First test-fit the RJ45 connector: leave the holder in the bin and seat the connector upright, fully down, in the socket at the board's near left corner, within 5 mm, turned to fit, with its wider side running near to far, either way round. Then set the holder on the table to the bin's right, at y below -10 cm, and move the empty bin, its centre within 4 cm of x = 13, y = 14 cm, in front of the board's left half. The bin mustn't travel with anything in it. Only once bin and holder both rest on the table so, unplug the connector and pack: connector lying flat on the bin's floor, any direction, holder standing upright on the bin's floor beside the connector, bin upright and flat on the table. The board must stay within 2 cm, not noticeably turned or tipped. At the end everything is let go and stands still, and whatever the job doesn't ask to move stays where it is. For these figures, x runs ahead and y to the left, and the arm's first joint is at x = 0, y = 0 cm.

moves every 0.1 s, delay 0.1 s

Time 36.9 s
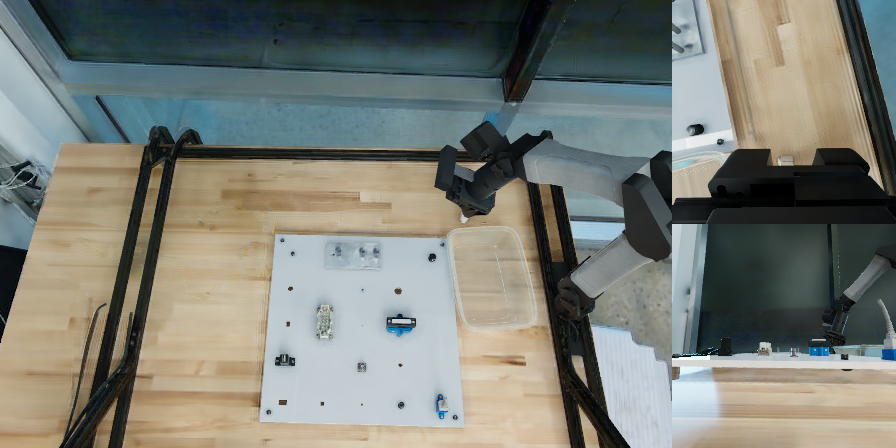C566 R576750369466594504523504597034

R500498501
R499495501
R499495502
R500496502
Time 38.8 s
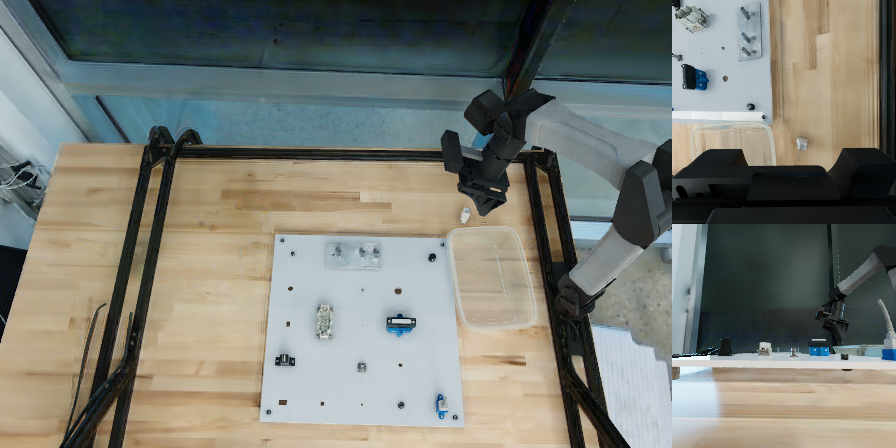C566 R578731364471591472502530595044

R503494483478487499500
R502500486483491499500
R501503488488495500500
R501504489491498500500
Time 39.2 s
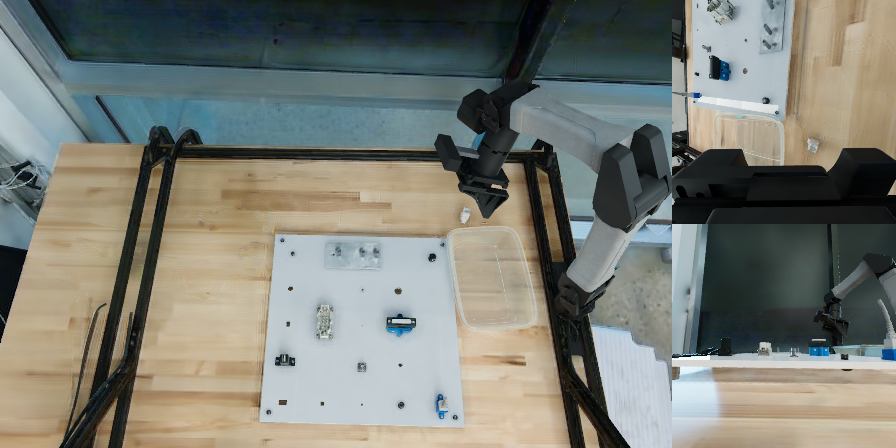C566 R579731362476587458493542591044

R501506490493499500500
R502509490493500499500
R502512490493500499500
R500511492494500500500
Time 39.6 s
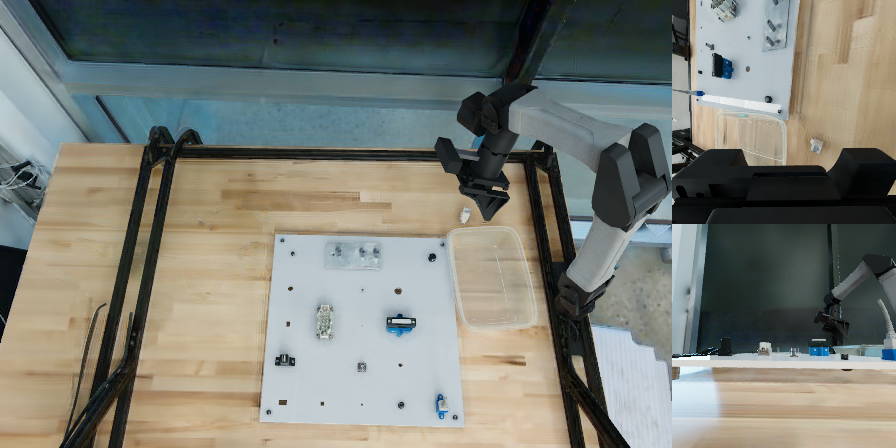C566 R580732360477587456493544589044

R498509495495500500500
R497507497496500501500
R496506498496500501500
R496506498496500501500
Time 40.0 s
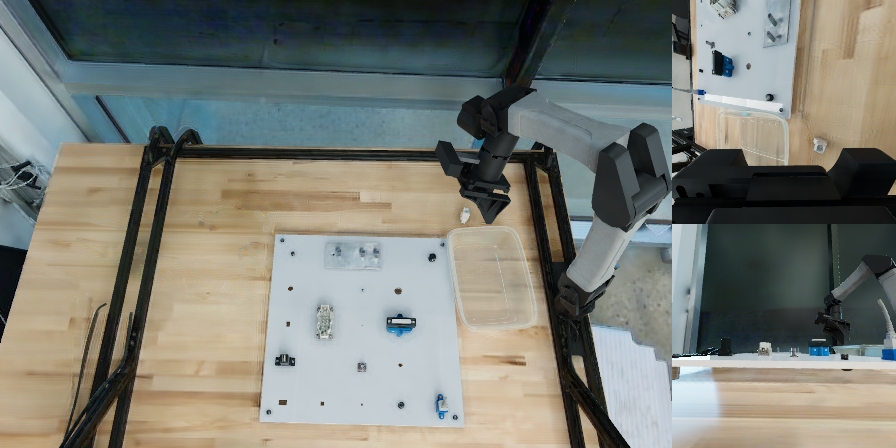C566 R580733360477586455494545589044

R496506497496500501500
R497505498497500501500
R498503499
R499501499
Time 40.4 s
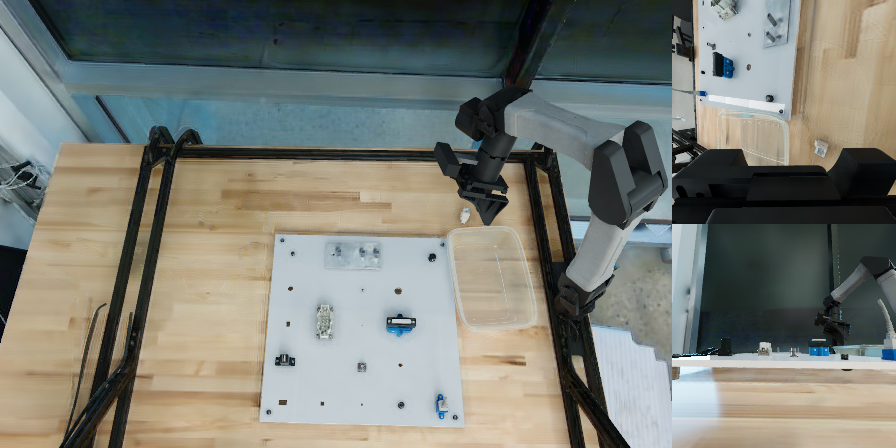C566 R580734359476585453494547588044

hold
hold
hold
R500489498499502499500
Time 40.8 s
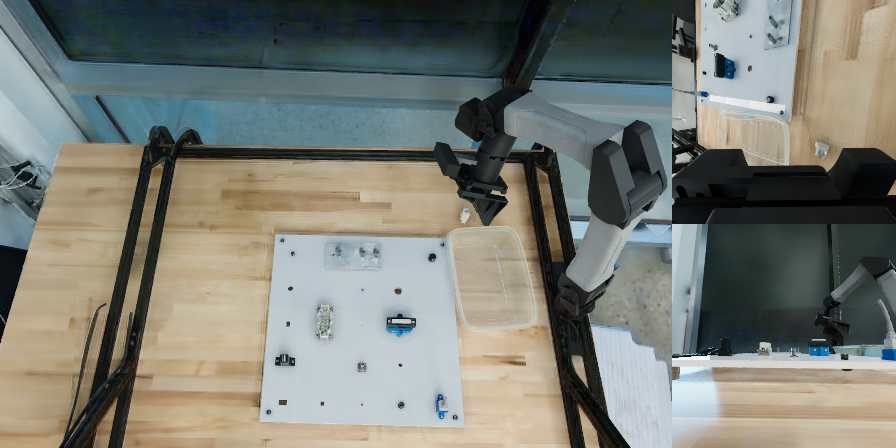C566 R579734359476584452493548588044

R499476497498504498500
R492478501501510499500
R487480504503515500500
R487487503503515500500
R490492503504511501500
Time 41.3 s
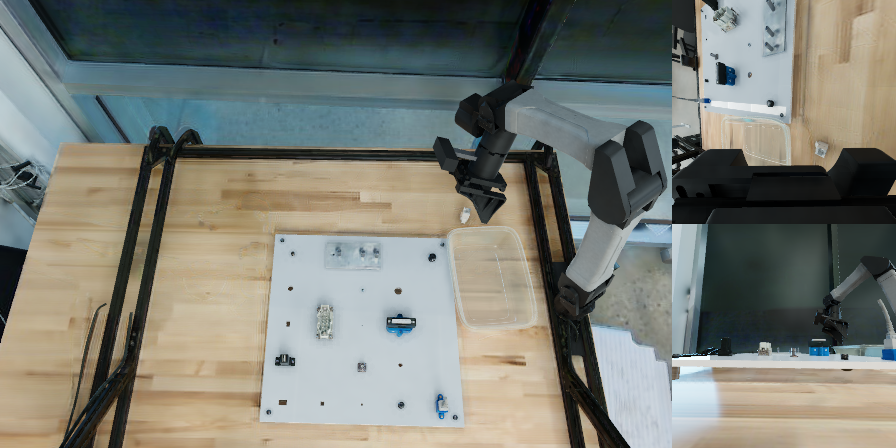C566 R577732359473584454502549587044

R493496502504506502500
R496498500503503501500
R498499498502501501500
R498500498
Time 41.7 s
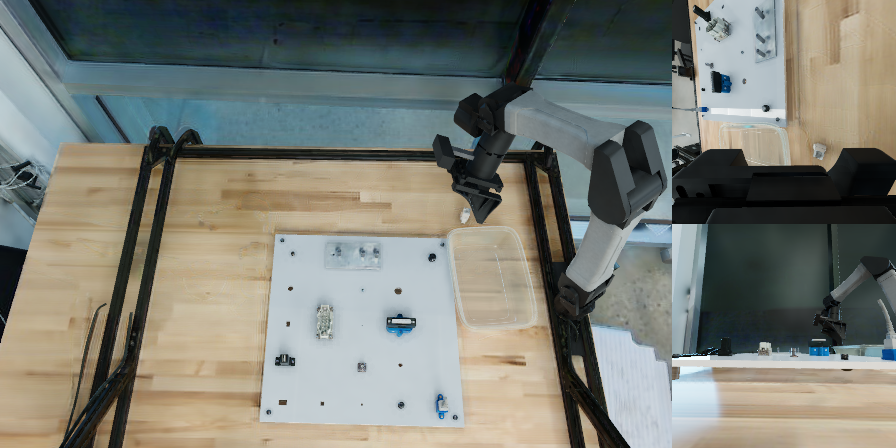C566 R577733360472585455505548587044

R499501497
R499501498
R498498499
R497495500503500501500
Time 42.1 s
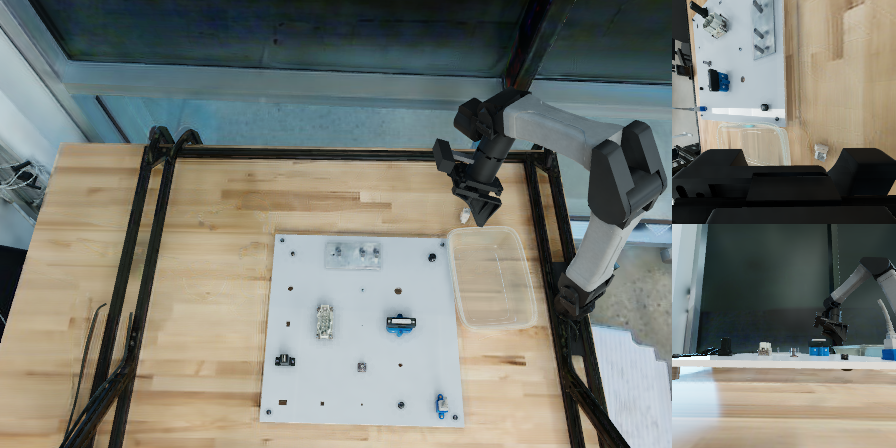C566 R577735359472584454505549587044

R497493501503500501500
R497493500
R497493500
R497493500
R498493501
R498493501
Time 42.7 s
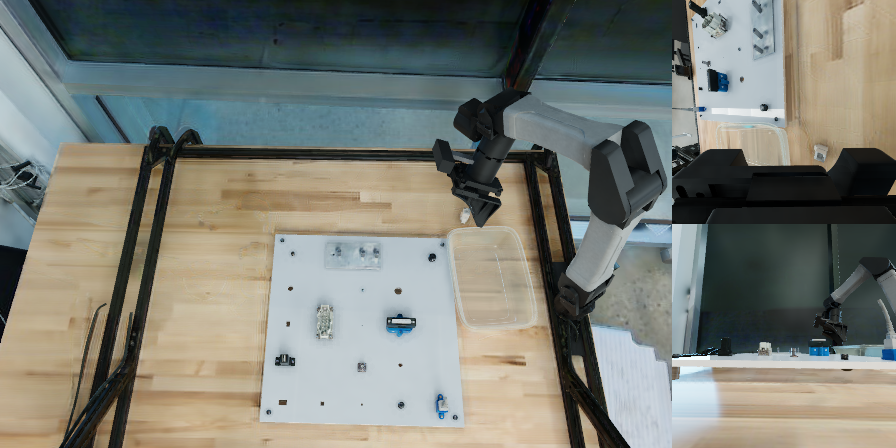C566 R577735359472585455505549587044

R499494501
R499496501
R499498501
hold
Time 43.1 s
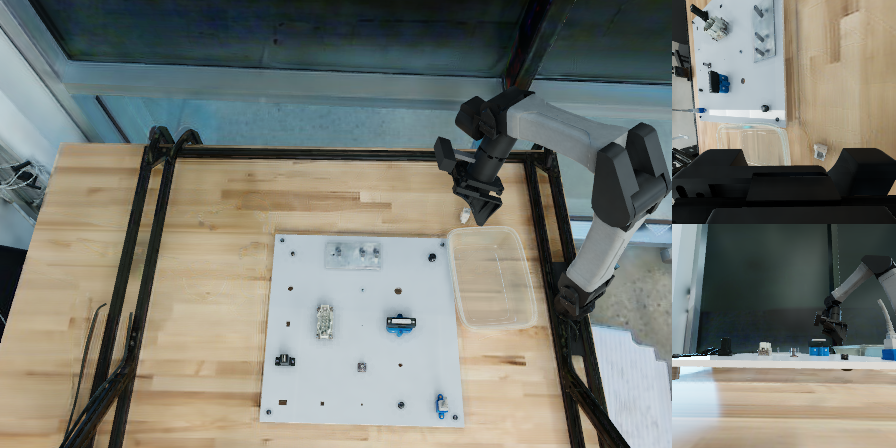C566 R577734359470585456505547588044

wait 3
R504488499500498499500
R507477497499497499500
R512479499500491499500
R518487498501485500500
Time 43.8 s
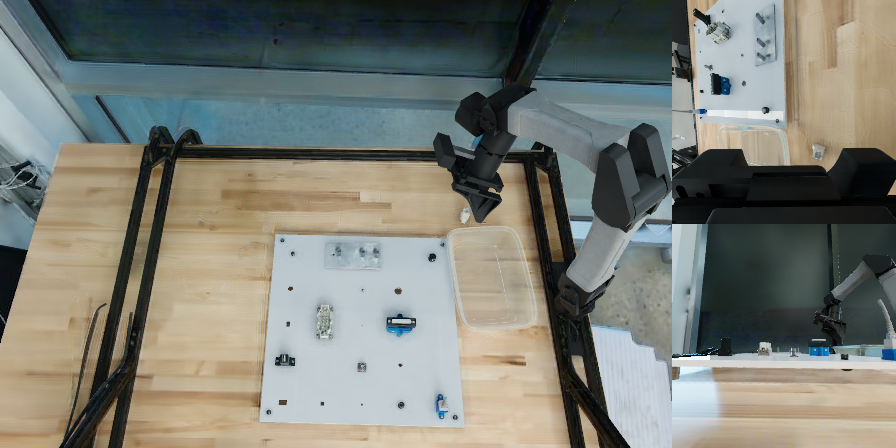C566 R576730361469586458503545589044

R519500495500487498500
R517506494498491497500
R515509493498495496500
R514511491497497495500
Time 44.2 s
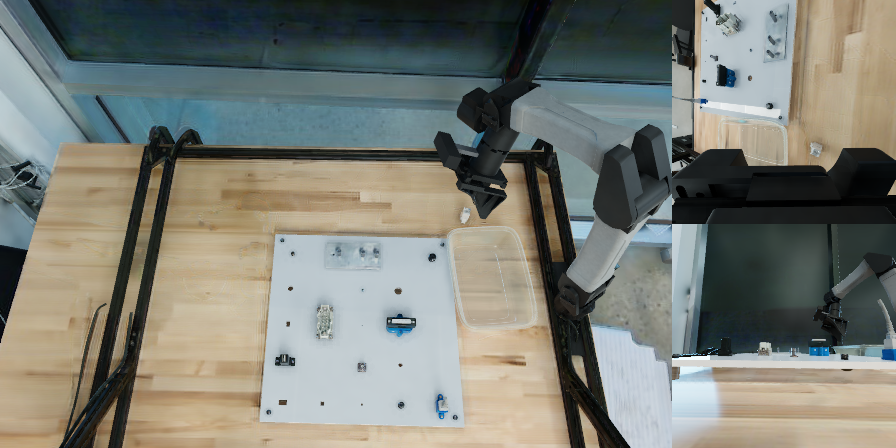C566 R577729361472586457494543590044

R513513491496498495500
R511514493497499496500
R510512496498499497500
R509511497498499497500
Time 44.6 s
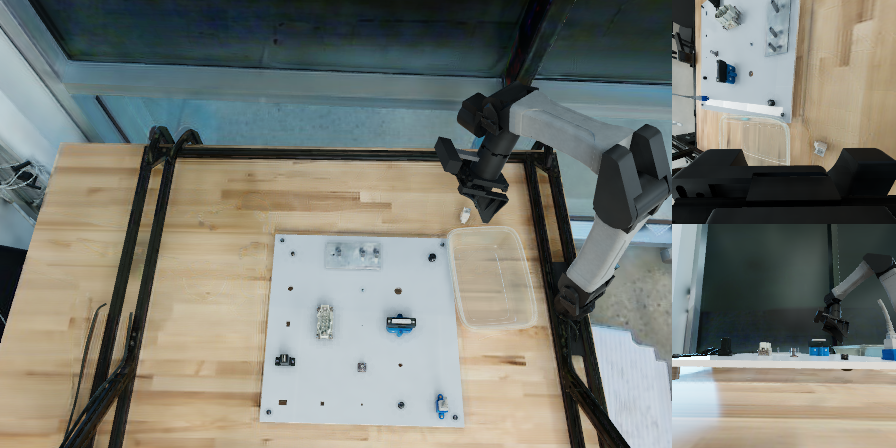C566 R579731359474585455495545589044

R507509498
R507508498
R507508498
R508508498
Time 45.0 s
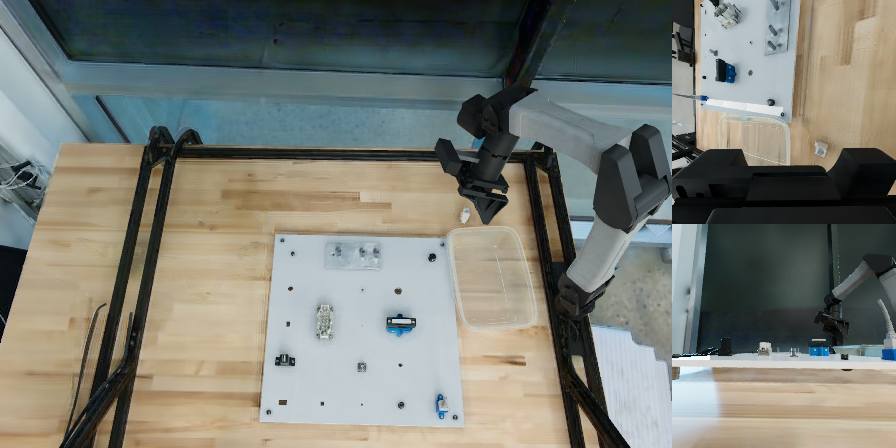C566 R579732359474585455495545589044

R507507498
R505505500
R503503501
R502503501
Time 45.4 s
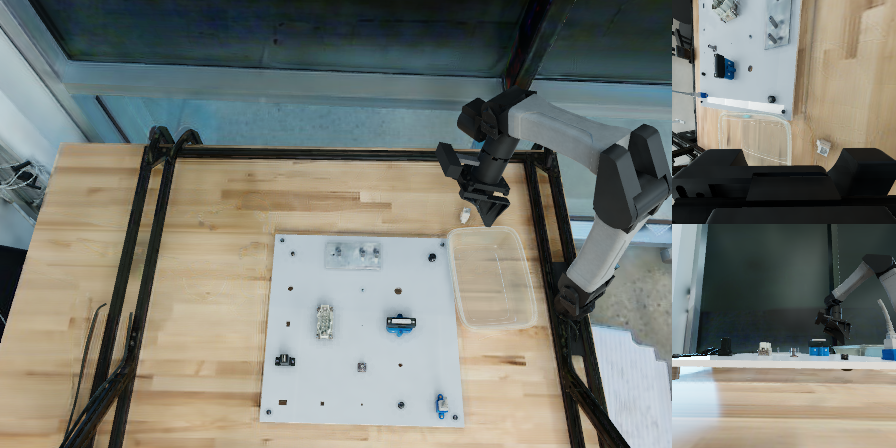C566 R580733358476586454495546589044

R501502501
R501502500
hold
hold
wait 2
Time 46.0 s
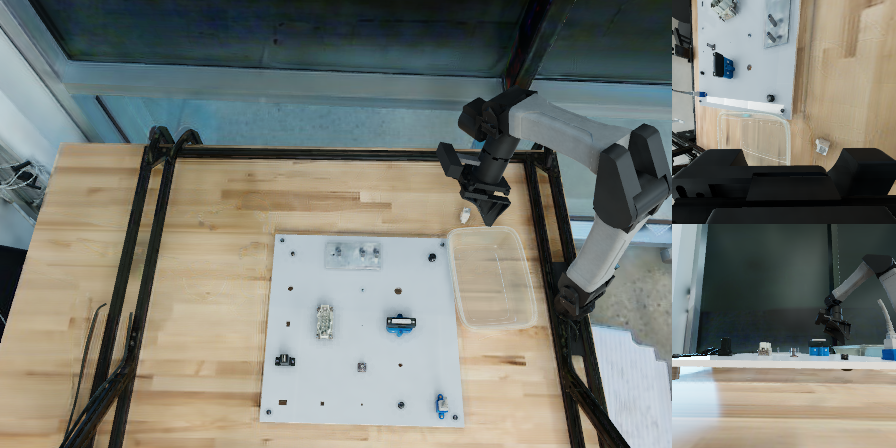C566 R580733358476586454495546589044

hold
hold
hold
R501508501502500501500
R501516502503500502500
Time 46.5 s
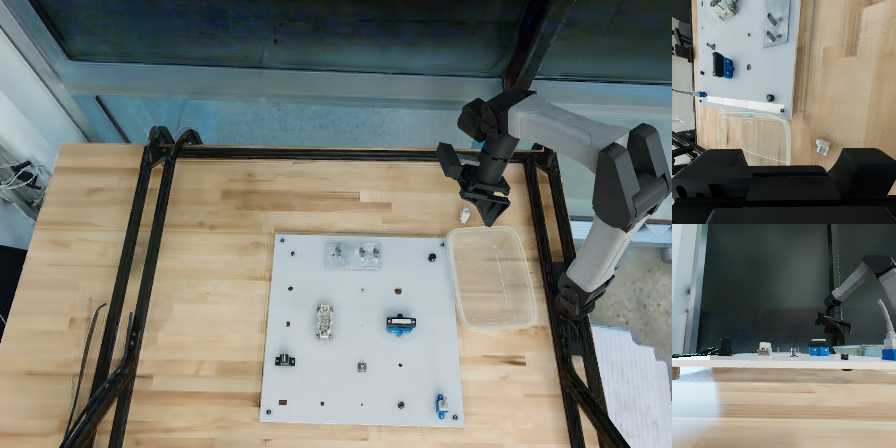C566 R581735358476585454496547588044

R502520500503501502500
R501518500503501502500
R498511502504501502500
R496508501504501502500
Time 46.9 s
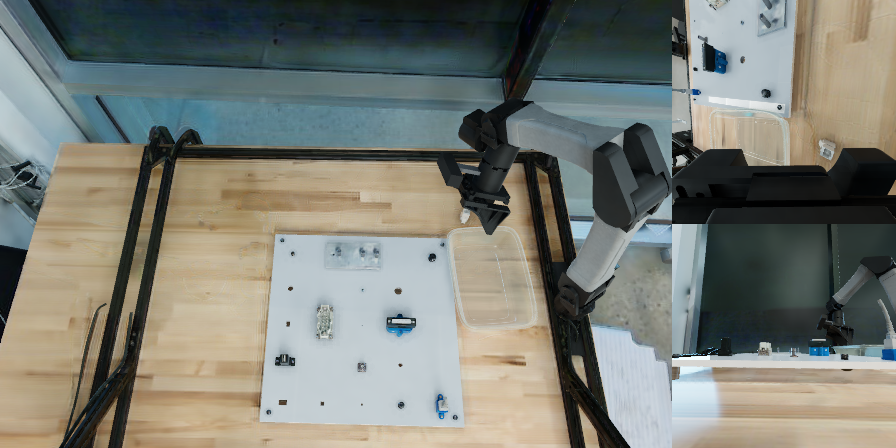C566 R582741356476585453496547588044

R495507501504501502500
R495506499503501502500
R495504497502500501500
R494502496
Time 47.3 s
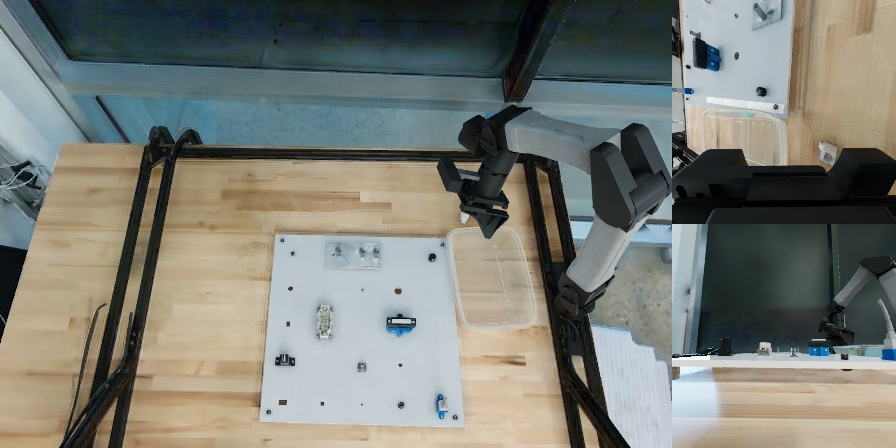C566 R583744356476585454496546588044

R495502494501500500500
R496502493
R495500494
R494498496
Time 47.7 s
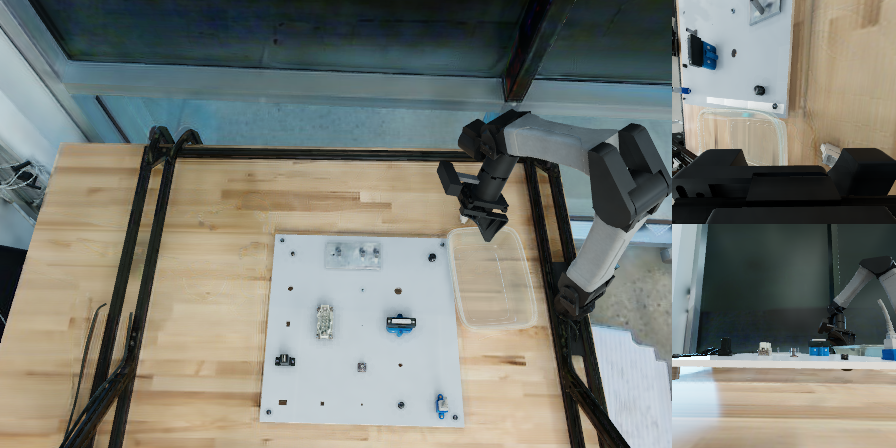C566 R583746355476585454497547588044

R494496498501500501460
R494496498501500501460
R495496498501500501468
R495496498501500501490
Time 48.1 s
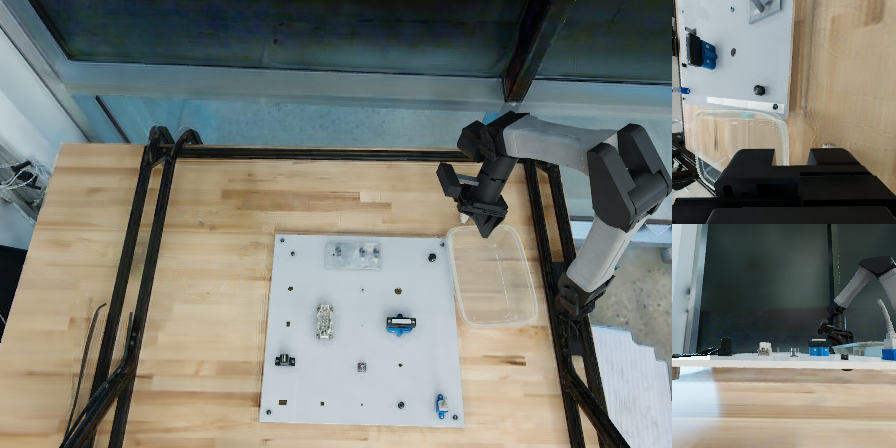C566 R583746354476585454497547588005

R495496499501500501495
R495496499501500501495
R495496499501500501495
R495496499
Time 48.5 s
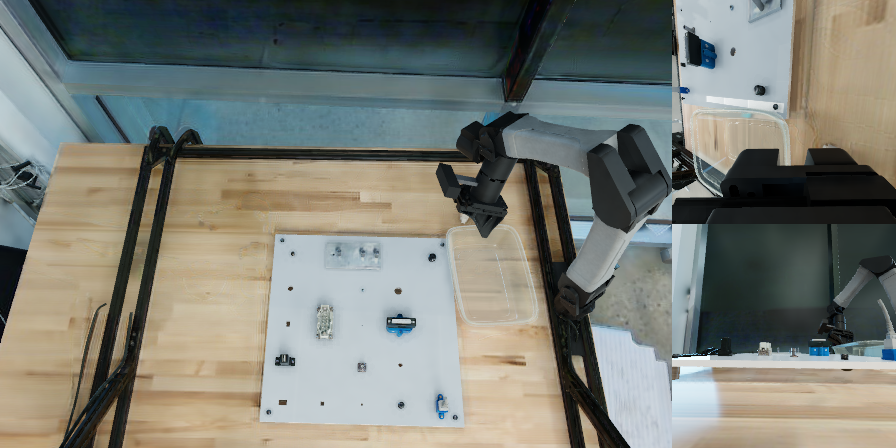C566 R583746354478586454497546589005

R495496500
R496497500500501503495
R496497500500501503495
R496497500500501503495
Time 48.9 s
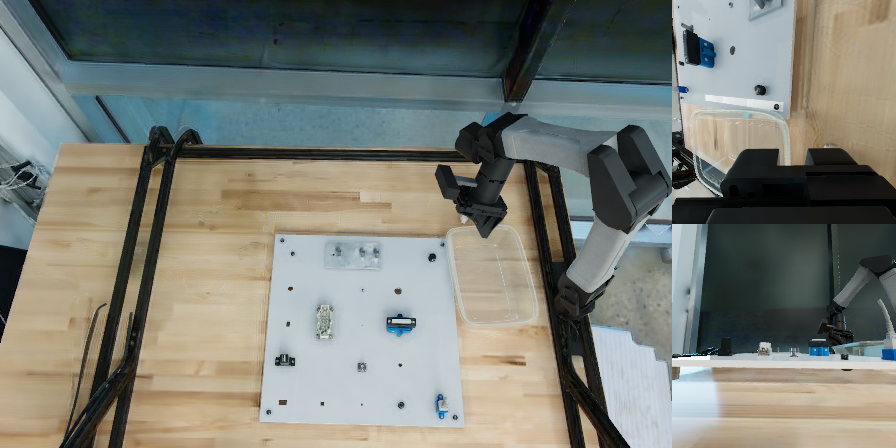C566 R583746354478586454497546589005

R496497500500501503495
R496498500
R497499500
R497499500
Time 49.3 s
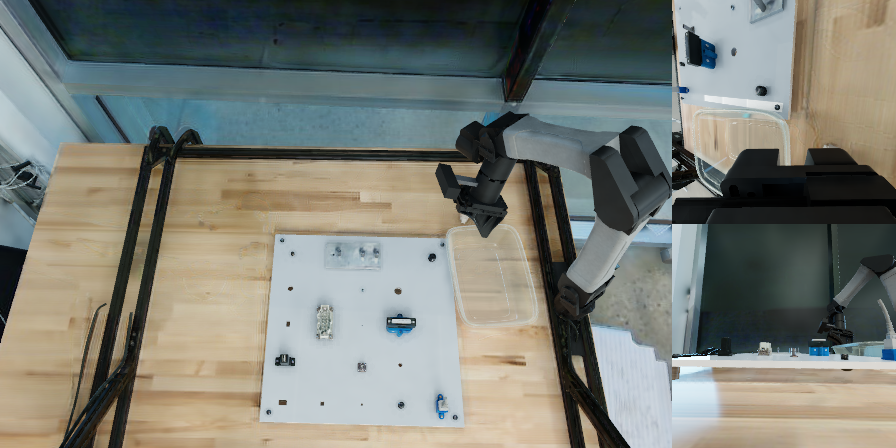C566 R583745354478586455497545589005

R497499499
R497499499
R497499499
R498499499
R498499499
R498499500
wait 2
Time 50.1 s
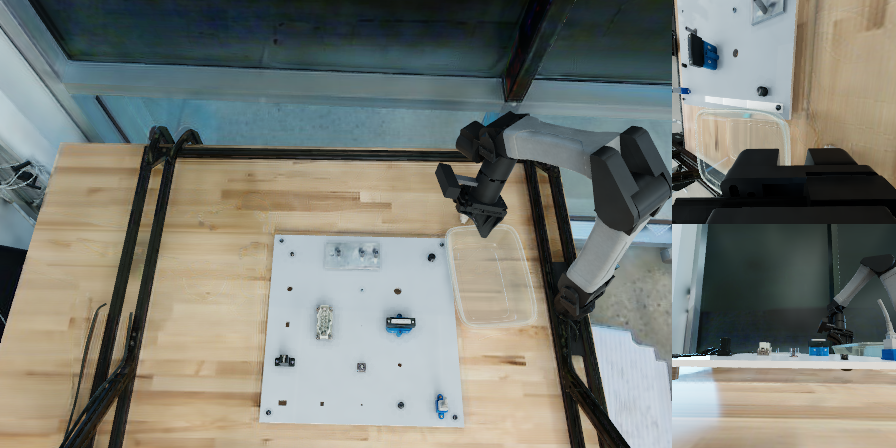C566 R582745354477586455496546589005

hold
hold
R501492499499500500495
R503484497498500499495
R503483489500501500495
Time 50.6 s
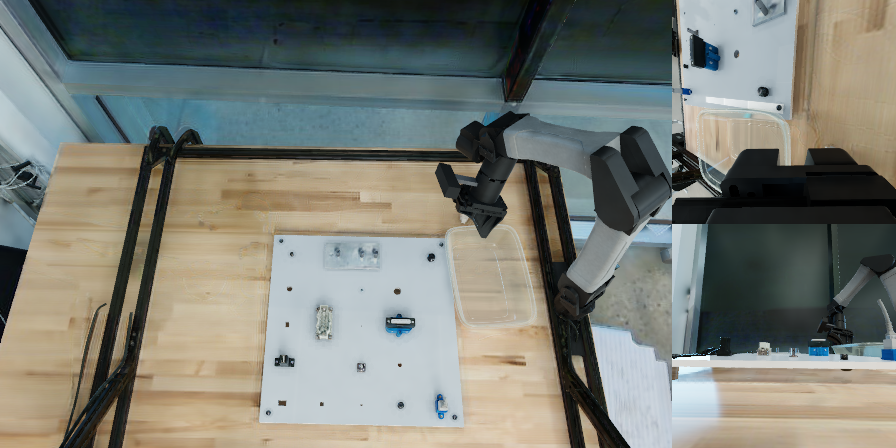C566 R581744353476585454496547588005

R505485481502501500495
R511491468502502498495
R517500457500501495494
R521508462499500491494
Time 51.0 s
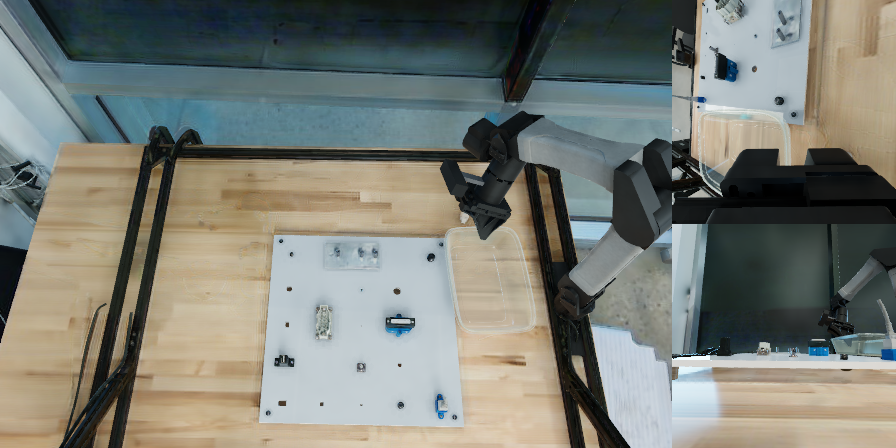C566 R580738344467583455495547588005

R523510464500501490494
R523511466502501490494
R523510469503501490494
R522510467503501490494
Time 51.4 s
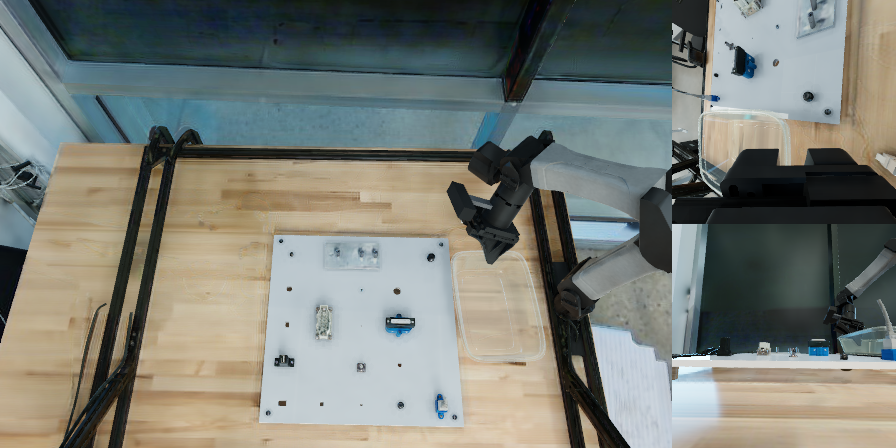C566 R582738332467582453495548587005

R521511466503503490494
R520512471503503490494
R520512469504504490494
R518513470504505490494
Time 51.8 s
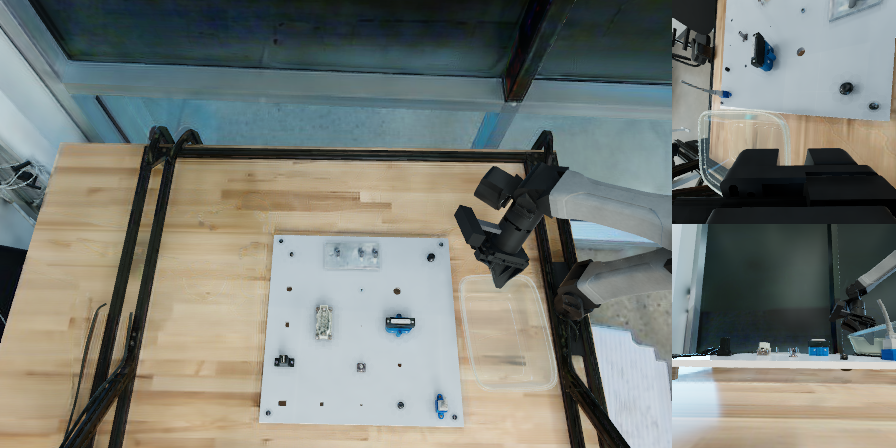C566 R583738321466581453496549587005

R518514472504504490494
R518514477504506489494
R515515484505507489494
R515515487505507490494
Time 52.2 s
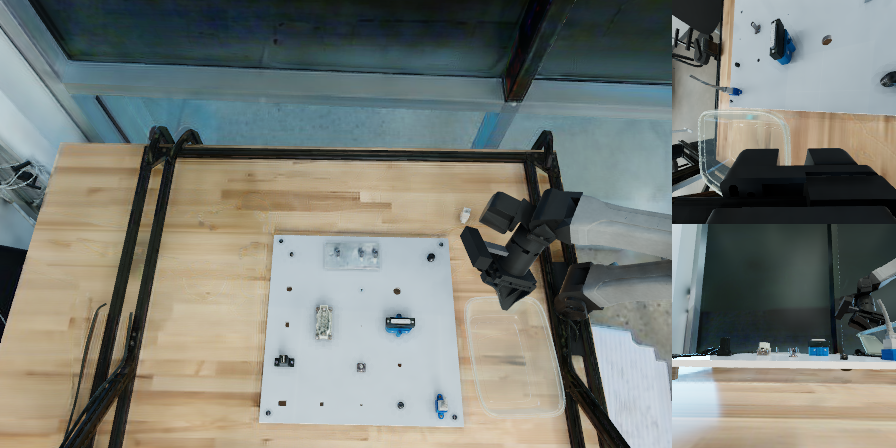C566 R585738309466581452497550586005

R514515491506506490494
R513516498507506490494
R513519502508504491494
R513522506509502492494
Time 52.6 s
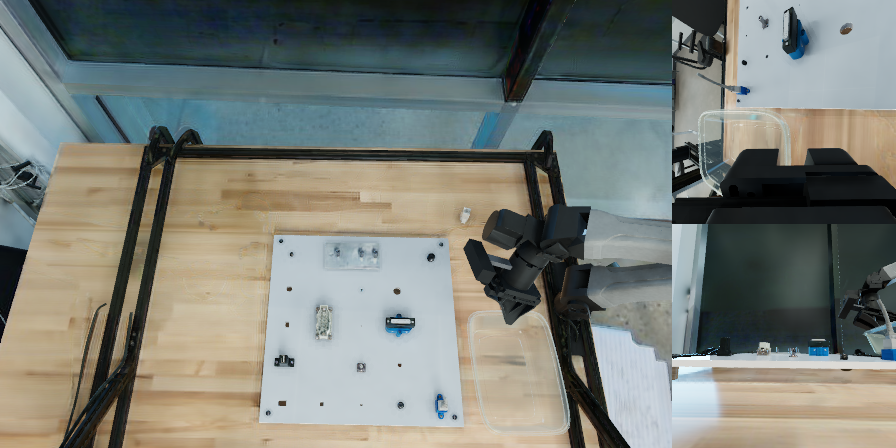C566 R586738304466580451499552585005

R513523508509501492494
R514523510509501492494
R514524511510501492494
R516525511509500491494
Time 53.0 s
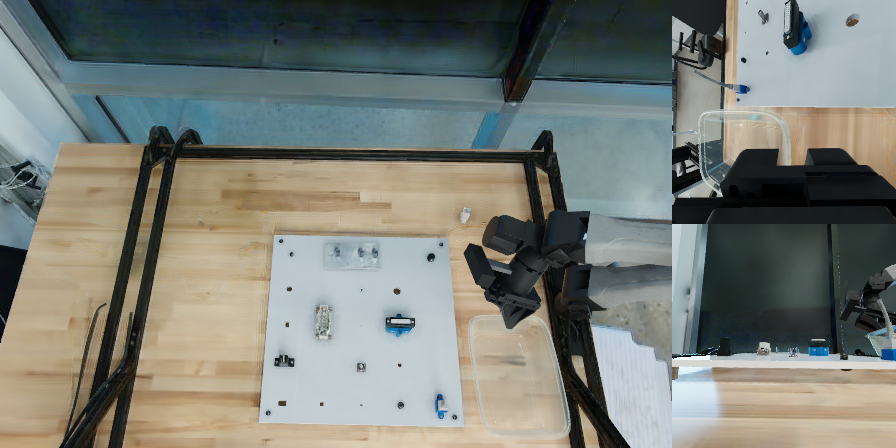C566 R586740303467580450498552585005

R515522511509500491494
R514520512510501492494
R513518513510501492494
R513518512510501492494
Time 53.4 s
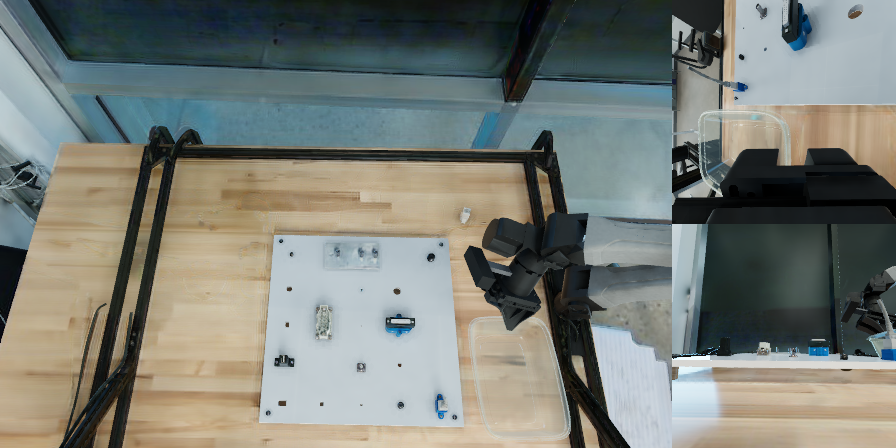C566 R587741302467580450498553585005

R513517512510501492494
R513517512510501492494
R512516513510501492494
R509513513509501493494
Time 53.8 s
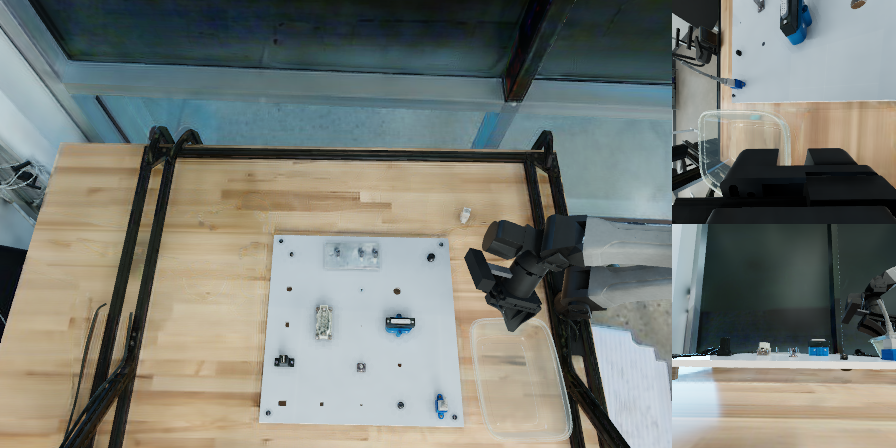C566 R589743303470582452500551586005

R507510512508501495494
R505508510506501496494
R504505507505500497494
R502503505503500498494
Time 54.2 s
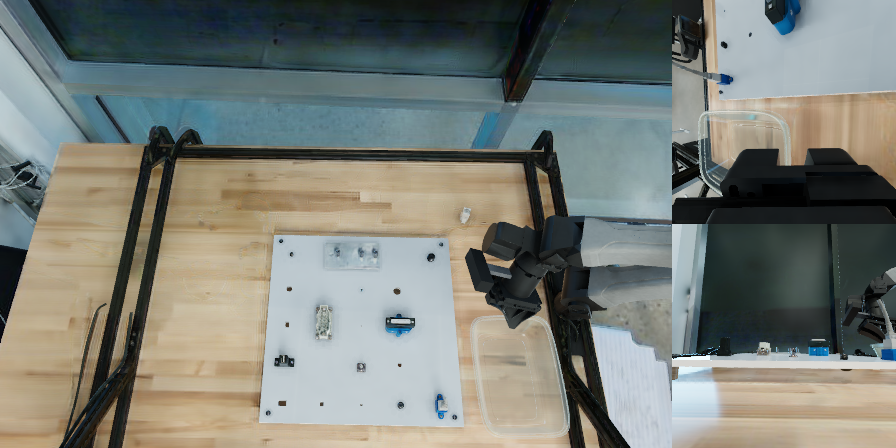C566 R590745305472585456502547588005

R501501503
R501501502
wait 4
R501500501501500500537
R501500501500500500537
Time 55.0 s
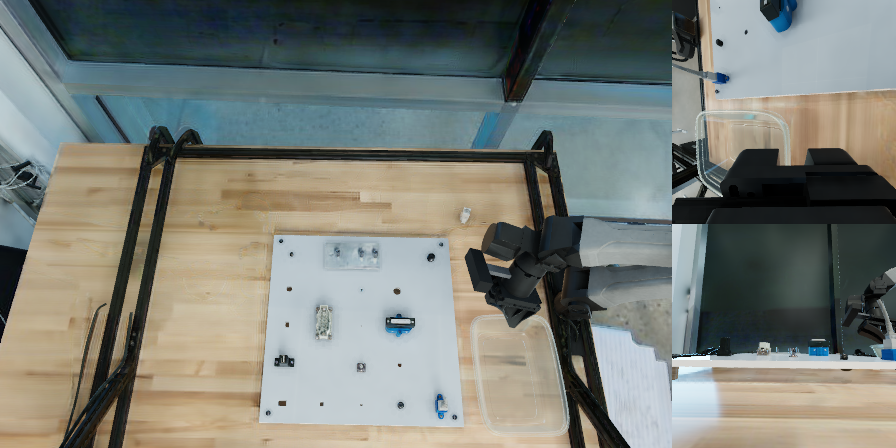C566 R590746305473586457503546589010

R500499500500500500532
R500498498499500500510
R500498497
R500498498
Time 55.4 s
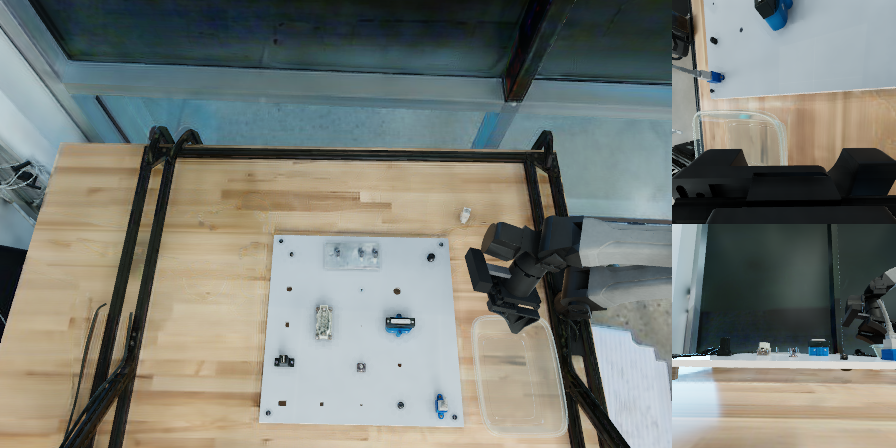C566 R590746306473587458503544590042

R500498498
R500498498
R500498498
R500498498
R499498498
R507488502498498499500
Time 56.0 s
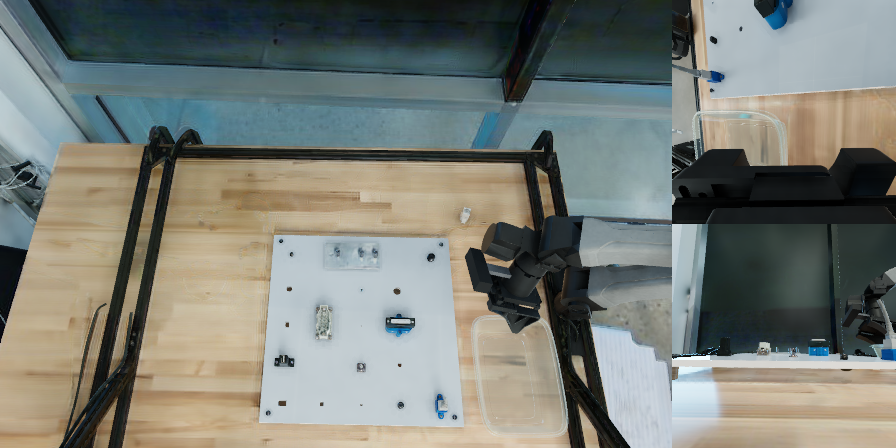C566 R591746306474587458503544590042

R515478506497497498500
R510468509500501499500
R503464511503505501500
R495470504506505505500
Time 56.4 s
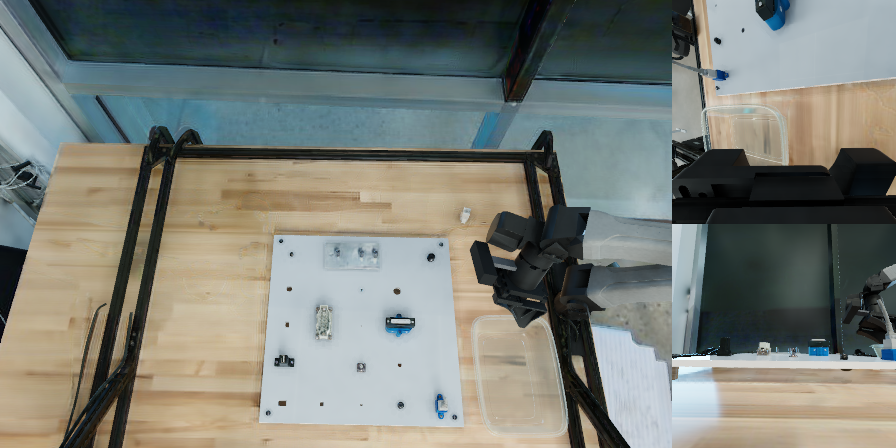C566 R592738308474587458505545589042

R490478501508505507500
R487486499510506508500
R483487499512507509500
R473483494513510513500
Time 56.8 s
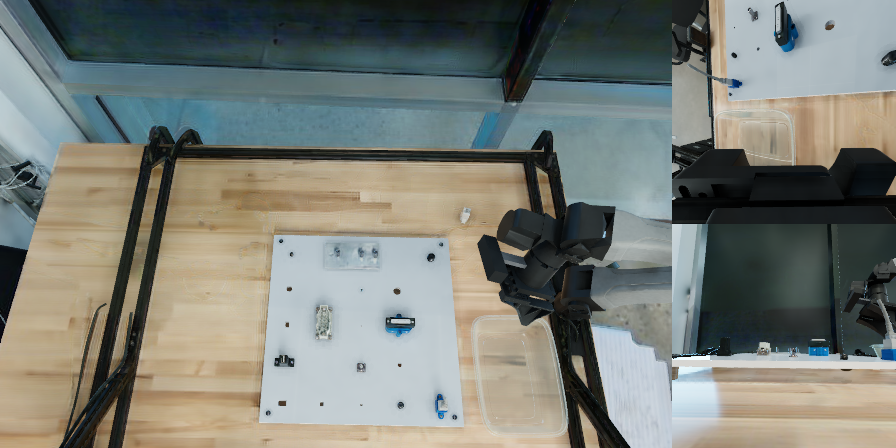C566 R591733306469588464503539592042

R463479488514512518500
R462480490512512518500
R459479488509515521500
R458479486508517524500
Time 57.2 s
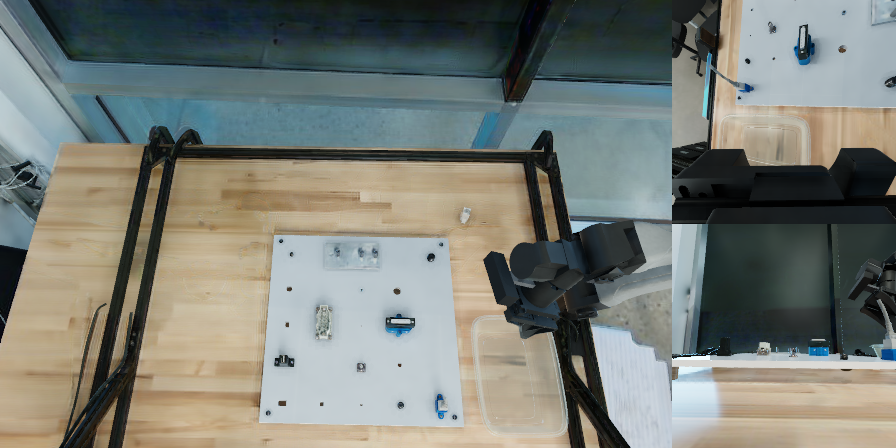C566 R586730300460588474499528596042

R456477478507516527500
R454475473505516530500
R451476473505518530500
R450476472505518531500
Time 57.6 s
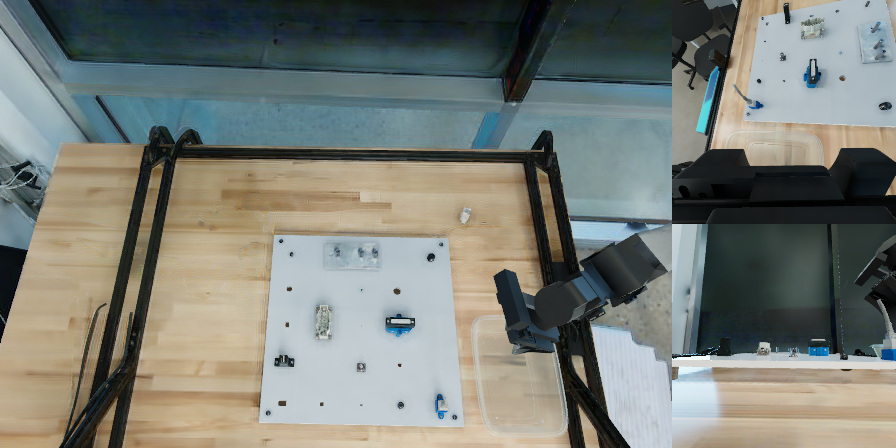C566 R579726289439578484495517598042

R452479472505517531500
R454480472505515531500
R456482472503513531500
R459485472502511531500
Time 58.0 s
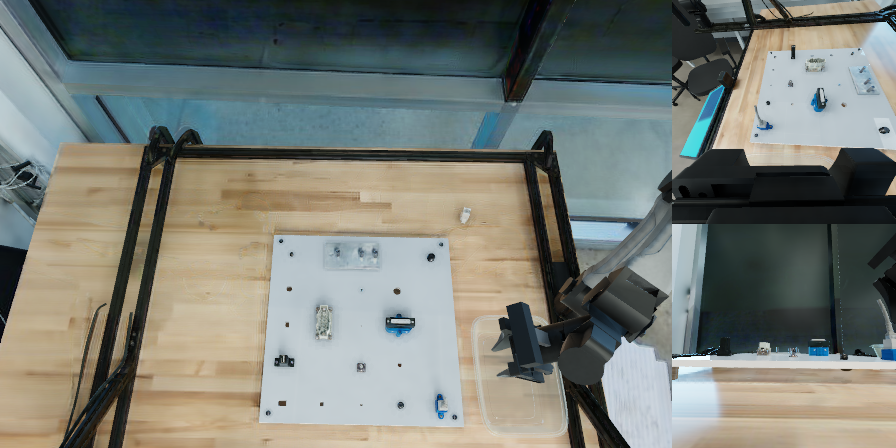C566 R571726281425566494497505600042

R463493473501510529500
R470500476501509526500
R476502481500507522500
R481501485498506518500
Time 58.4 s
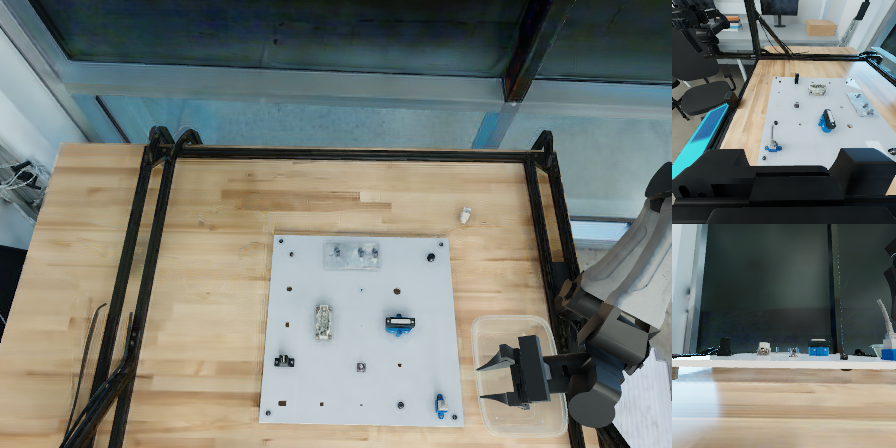C566 R563728273413549501500498600042

R485499488497504514500
R488500490498503511500
R491502491499502509500
R493504492499501507500
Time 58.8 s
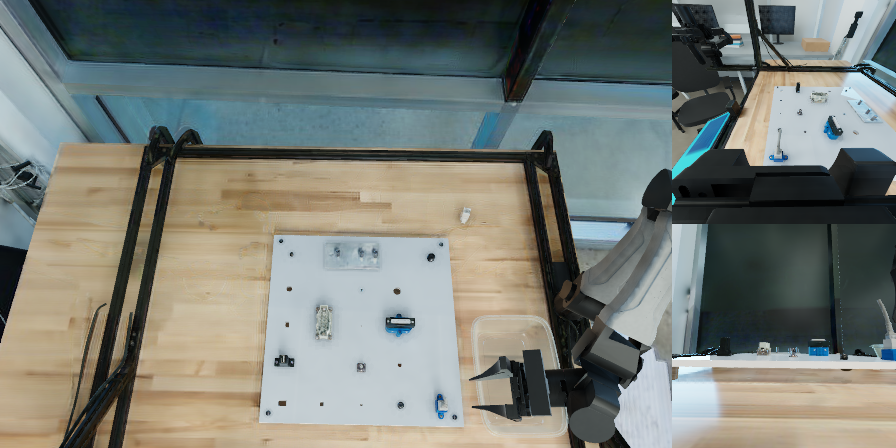C566 R560729270409541502501499600042

R495505494500501506500
R495505494500501506500
R496506495500501506500
R496504497500501505500
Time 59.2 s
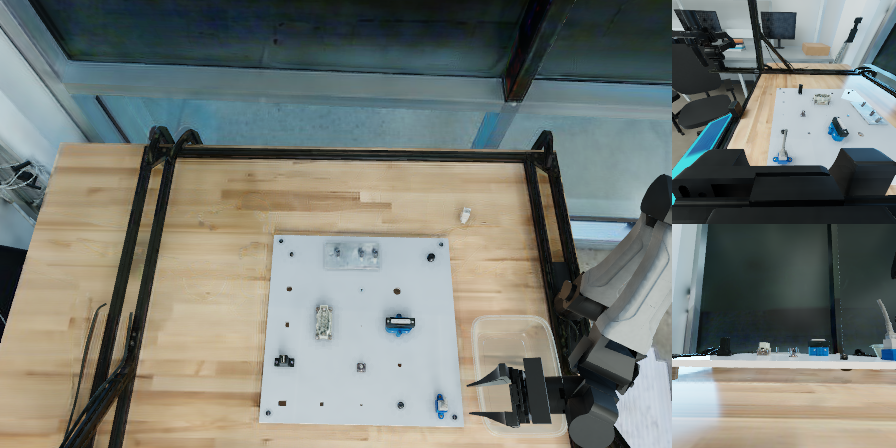C566 R560731268408538501501498600042

R497502499500501504500
R497499500499502504500
R497500500499502503500
R498500501500502503500
